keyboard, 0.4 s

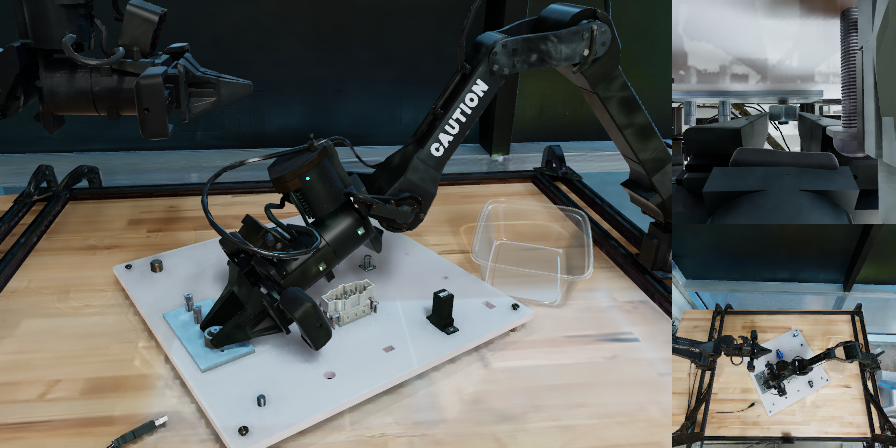R -125 376 509, -76 43 -49, 54 -1 -84, 25. Camera 428, 0 44 90, 100 0 0

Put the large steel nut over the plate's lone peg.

> w1 z15
